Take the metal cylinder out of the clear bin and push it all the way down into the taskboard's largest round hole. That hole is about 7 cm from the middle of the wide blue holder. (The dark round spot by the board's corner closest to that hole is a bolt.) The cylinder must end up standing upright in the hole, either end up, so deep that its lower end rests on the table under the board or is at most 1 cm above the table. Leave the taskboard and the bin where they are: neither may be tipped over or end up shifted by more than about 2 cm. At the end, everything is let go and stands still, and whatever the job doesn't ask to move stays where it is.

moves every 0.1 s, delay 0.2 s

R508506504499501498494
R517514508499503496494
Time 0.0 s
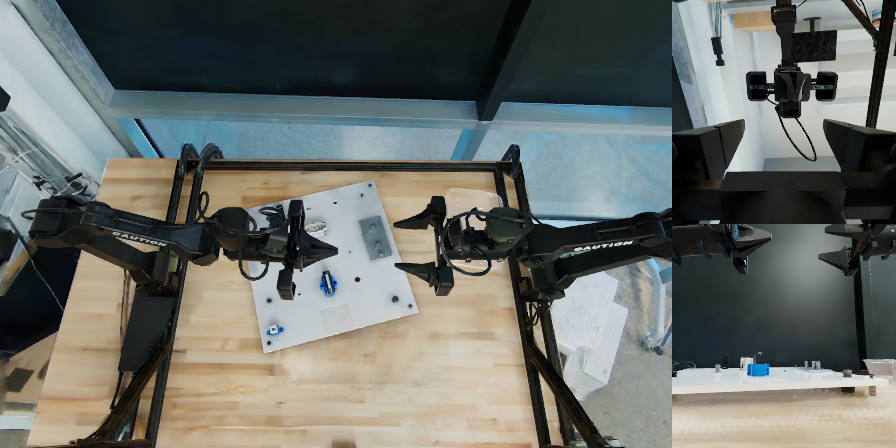C564 R529688326400505503496495400080

R532527516497508490489
R543537521495511484492
R547539524493514481489
R547537524493516480493
R546536523493516479490
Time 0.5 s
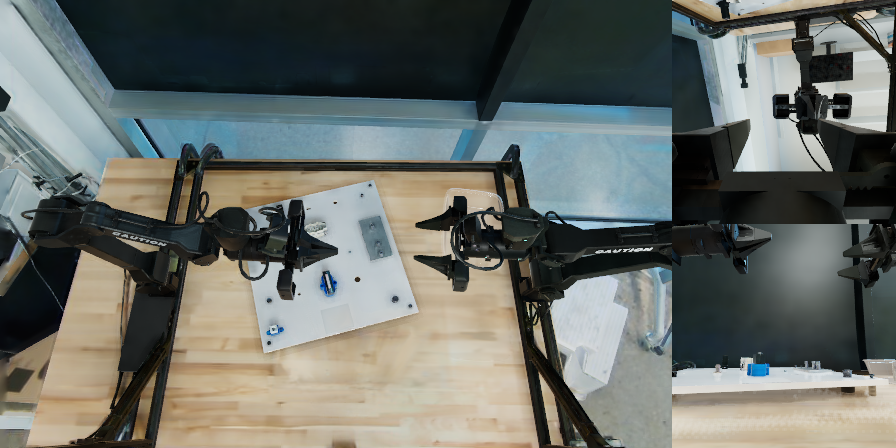C564 R546700334404524516482490402066

R545534521492516478493
R543533520492516479489
R543534521493516479492
R544537522493516479489
R545539523493516479493
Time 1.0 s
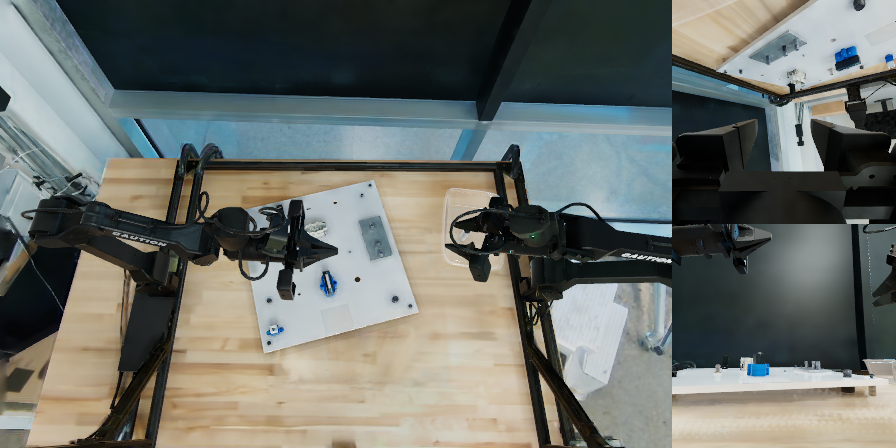C564 R568717344427559535451490413050

R543546523493515480493
R540549522494513482500
R528546518496508488500
R517541515497504494500
R506530510
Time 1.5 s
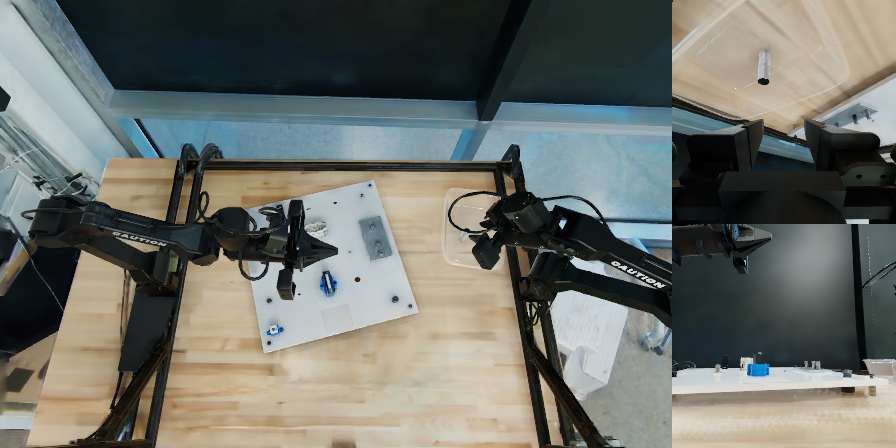C564 R587736354455579542431499427041

R501522505
R500511502
R501504500
hold
hold
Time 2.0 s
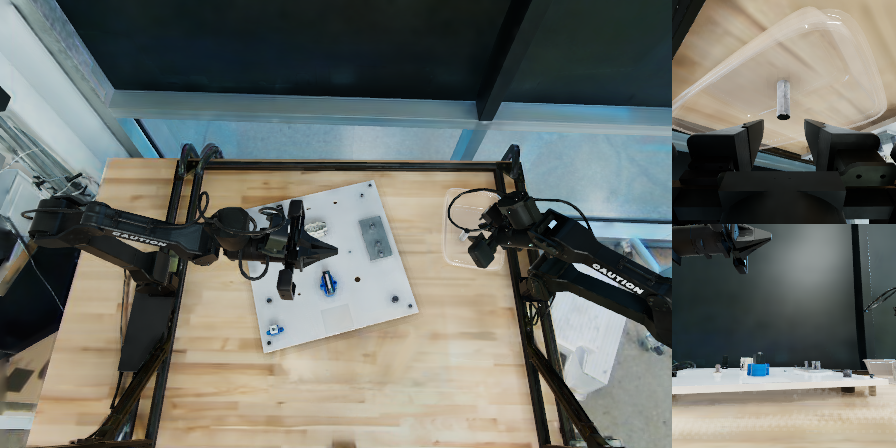C564 R590747358459581541430500429041

hold
hold
R497506503
R495511506
R492514508501501499500
R492515509
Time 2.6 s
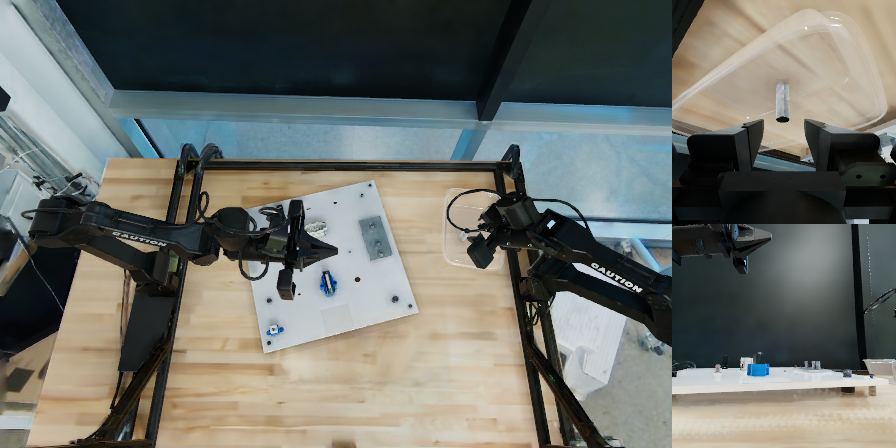C564 R588749359459581541430500429041

R493513507
R495510505
R497505502500499500460
R499501500500500500460
R500500499500500500473
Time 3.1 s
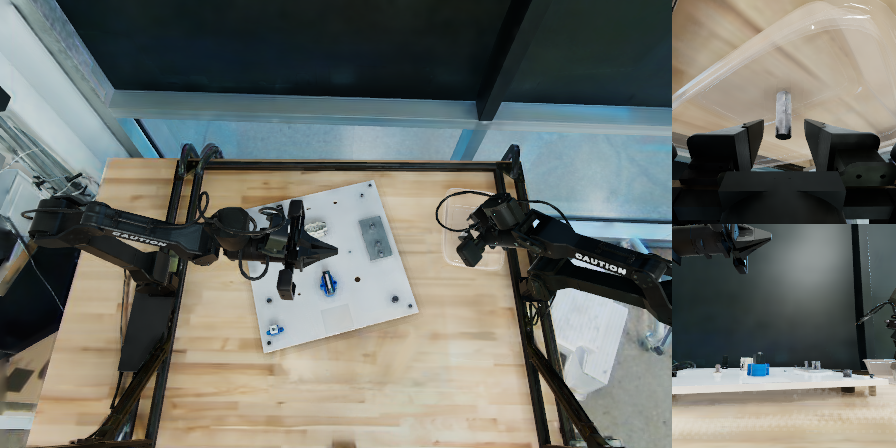C564 R586755362461582541429502430028

R500500500500500500486
R501500501500500500486
R501501500499500500486
hold
hold
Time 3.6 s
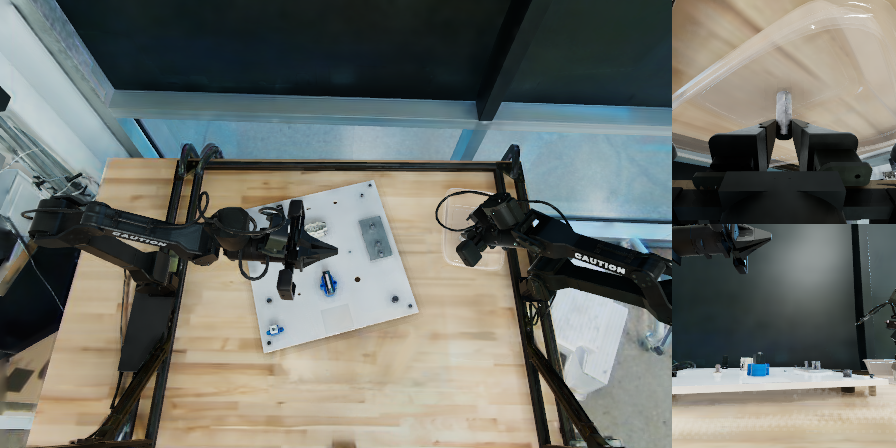C564 R586755362461582541429501429016

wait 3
R499489500
R500478500
R496458499501497501490
R493444497501494502490
R472450488502489504490
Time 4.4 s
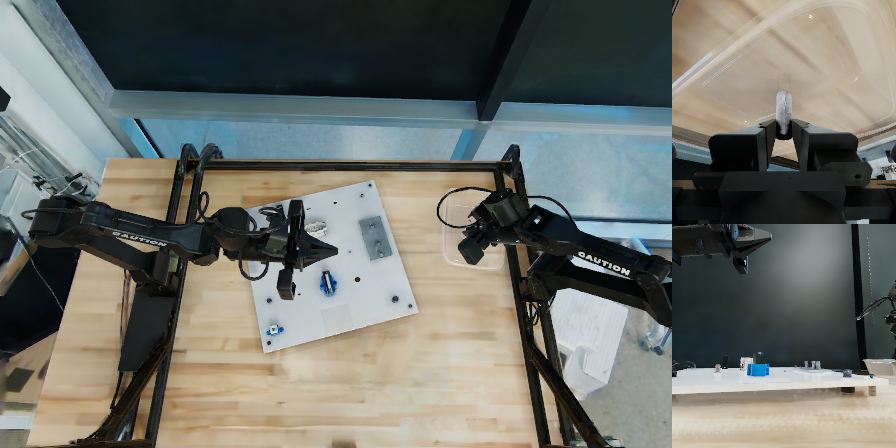C564 R586747362461583540430501429016

R452464479502485505490
R439482473503481507490
R436492472503479507490
R435498470503478507490
R434497471503478507490
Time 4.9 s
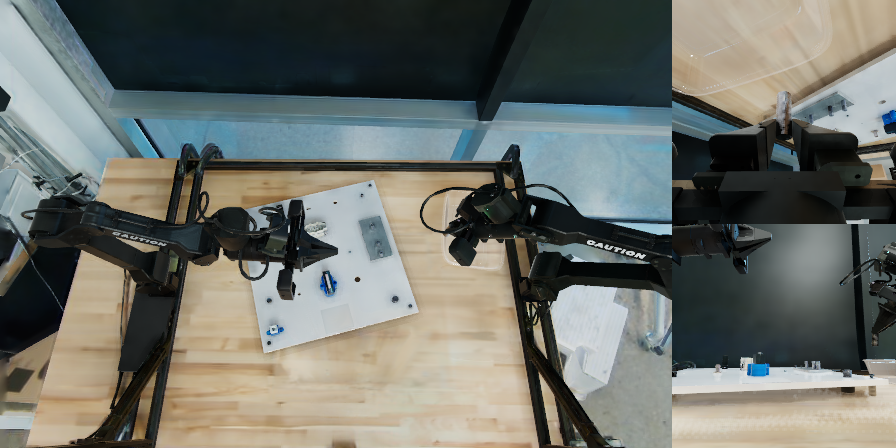C564 R566732353446578531449499414016

R434496471503479507490
R434496471503480507490
R438501471502483507490
R441506472502486506490
R454514479501492503490
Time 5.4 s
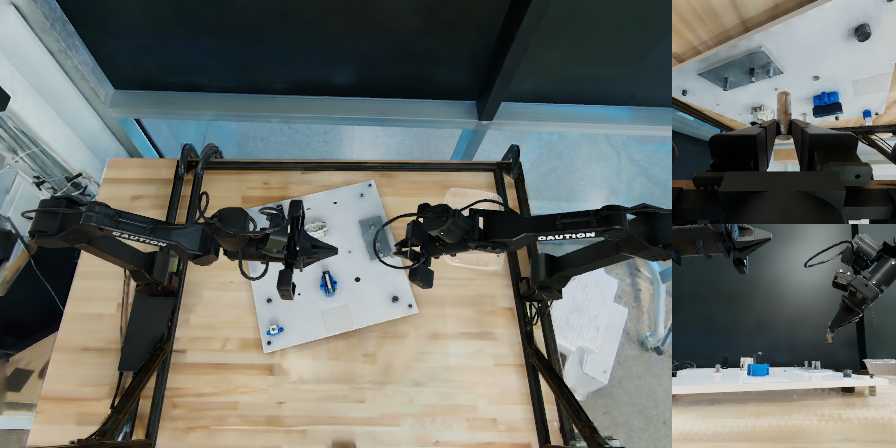C564 R530732338429569510486500401016

R466521485501497501490
R482521493
R491516498
R497508500
R499502499
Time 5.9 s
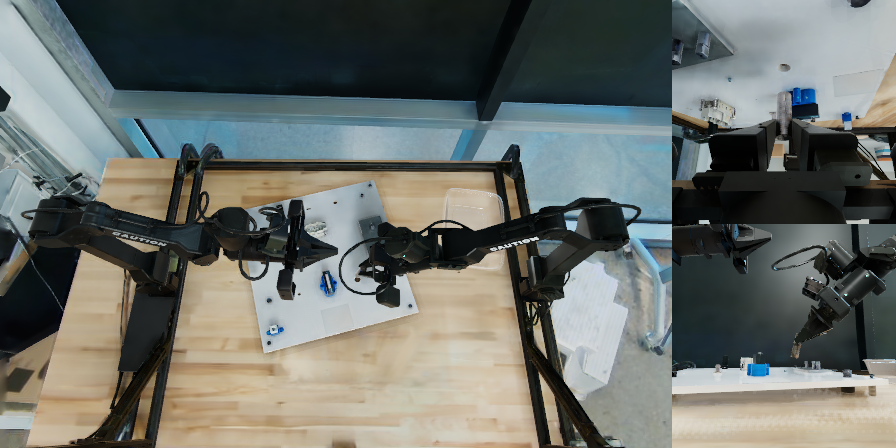C564 R516741331426567506493502400016

hold
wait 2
R500506500499499501490
R500511501
R500512501
R500510500
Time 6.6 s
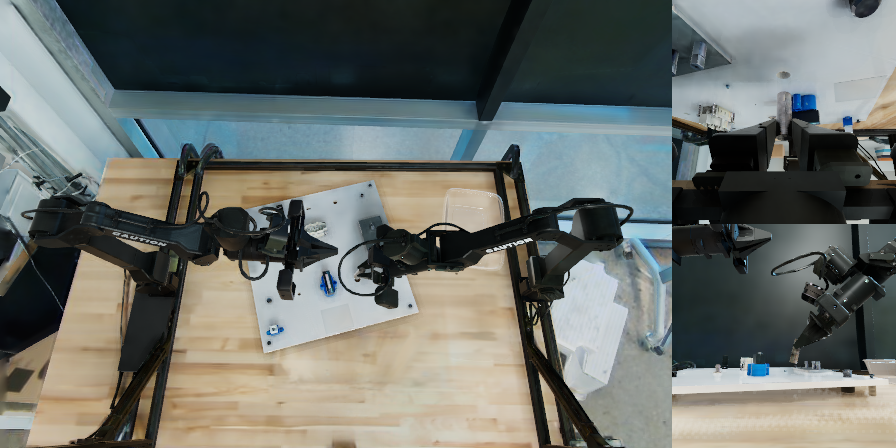C564 R516744331426567505494501400016

R500508500
R500507500
R501505500
R503504500
R504504500499500499490
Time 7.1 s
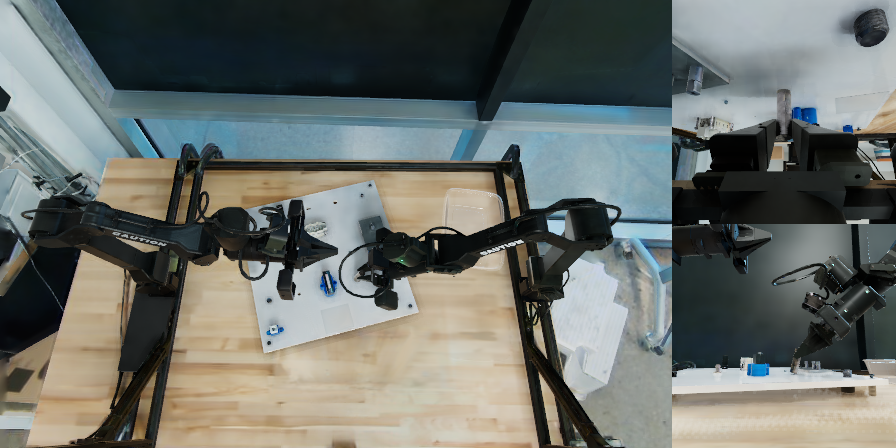C564 R516748331426567505494500400016

R503503500499500498490
R501502500500500494490
R501502500500500491490
R498501501499500489490
R497503500499500488490
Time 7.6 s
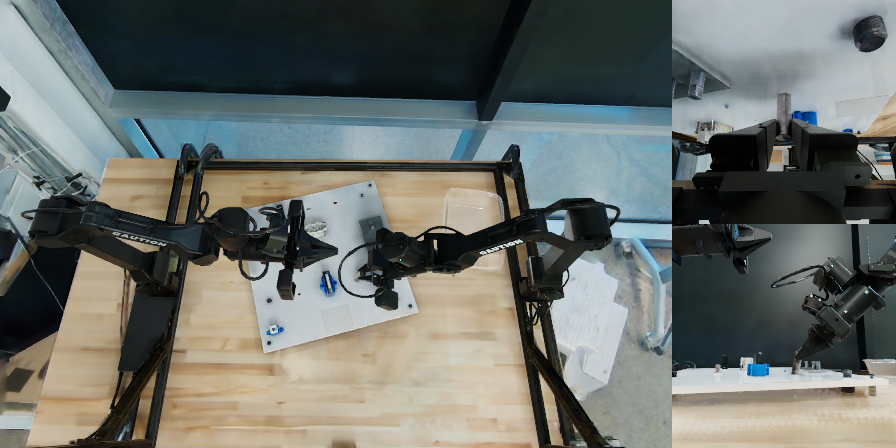C564 R516749331430571504494500400016

R496503500499500490490
R496503500500500492490
R498503500500500495490
hold
hold
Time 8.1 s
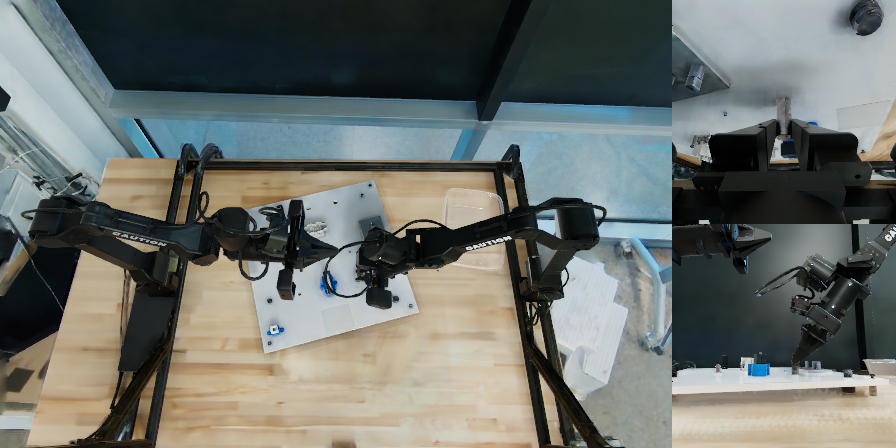C564 R515751331442582503494500400016

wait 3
R499502500
R498504500
R499506500
R500506500
R500504501
R500504501
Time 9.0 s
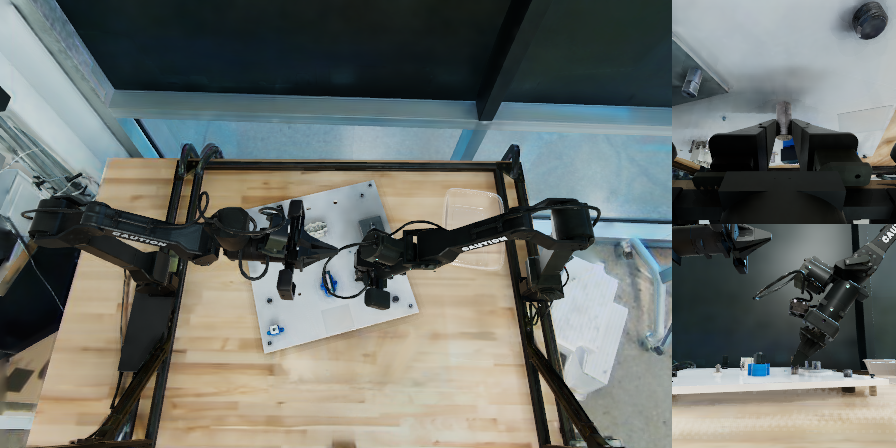C564 R515753331443582504494500400016

R500505500
R500504500
R500503500
hold
hold
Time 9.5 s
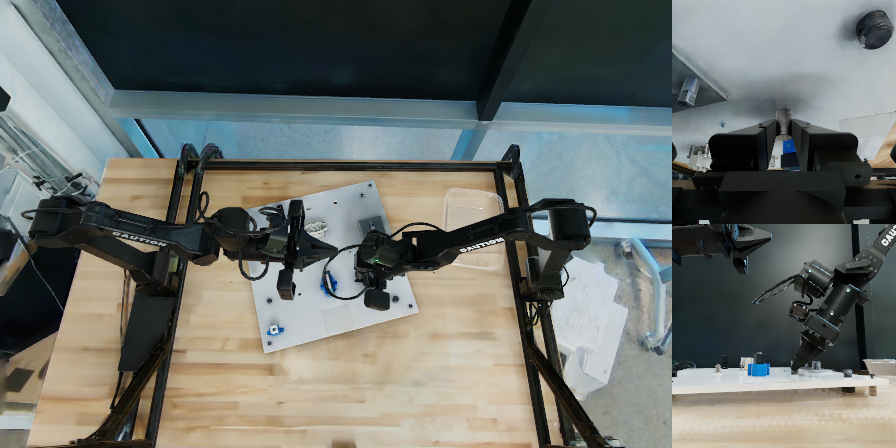C564 R515754331442582504494500400016

hold
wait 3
R500500500500500500525
R500500500500500500525
R500500500500500500521
R500500500500500500505
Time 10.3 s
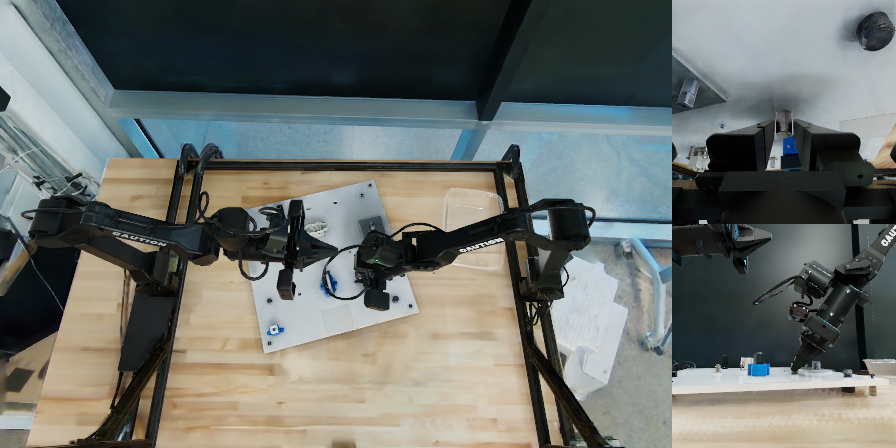C564 R514754331442582504494500400035

hold
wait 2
R504494500
R508488499
R514477499
R517469499
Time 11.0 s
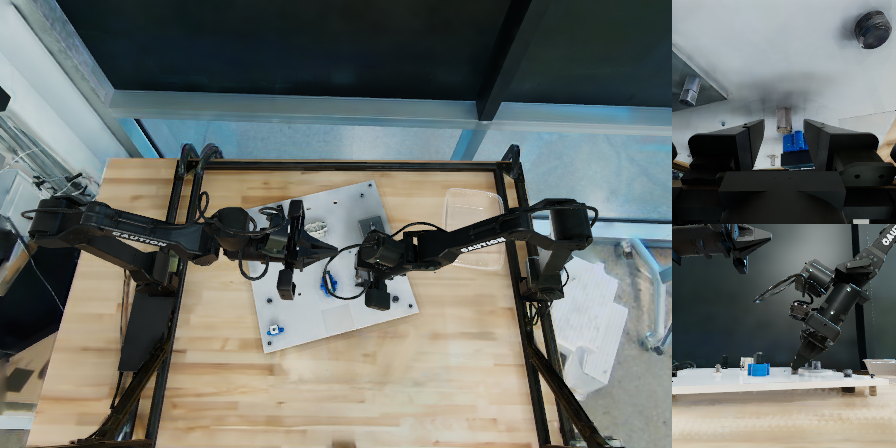C564 R515753331442582504494500400039

R516462499
R514460500
R509468500
R506479500
R502491500
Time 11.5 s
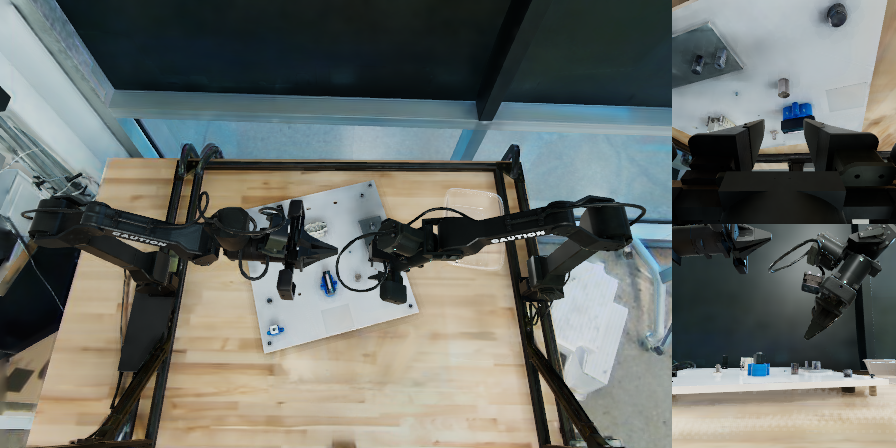C564 R523735331442582504494500400039

R500497500
hold
hold
hold
hold
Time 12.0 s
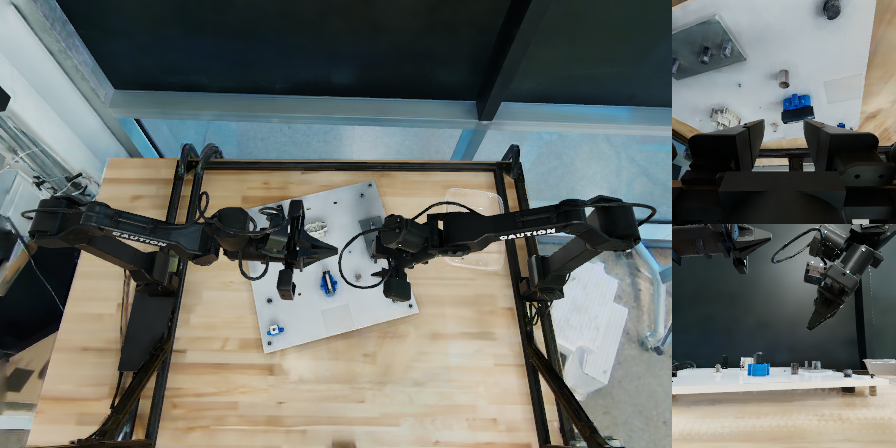C564 R523733331442582504494500400039

hold
hold
hold
hold
hold
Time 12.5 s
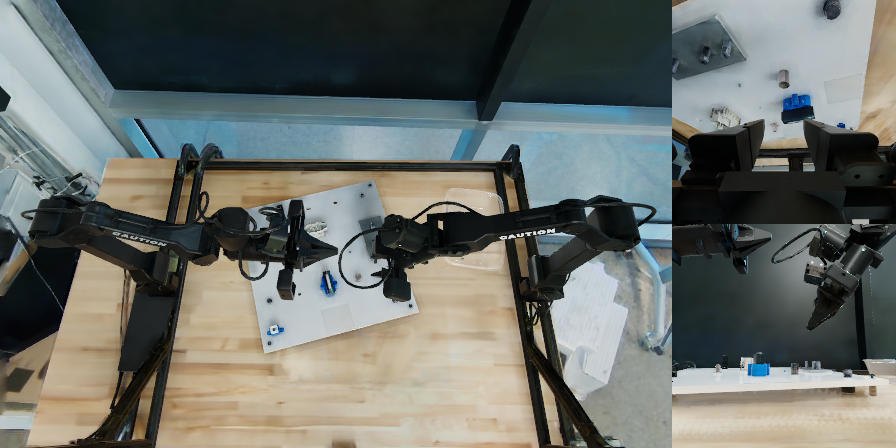C564 R523733331442582504494500400039

hold
hold
hold
hold
hold
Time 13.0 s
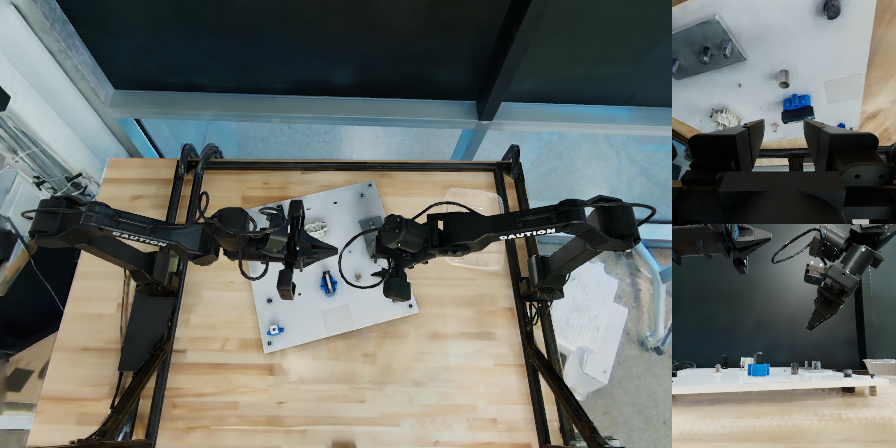C564 R523733331442582504494500400039

done
